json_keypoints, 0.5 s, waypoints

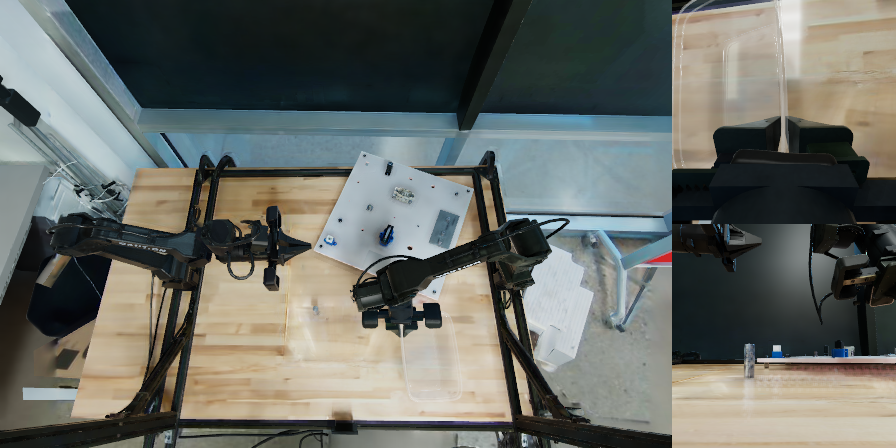R 315 154 86, -12 46 -88, 99 -3 -15, 4. Camera 461 279 1046, 2 -41 -91, -100 1 -2
{"arm": {"points": [329.5, 98.4, 192.2, 303.5, 153.9, 88.3, 327.1, 153.2, 84.7]}}

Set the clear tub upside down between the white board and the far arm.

{"arm": {"points": [330.6, 97.7, 220.1, 319.2, 149.1, 111.8, 339.2, 149.2, 111.6]}}
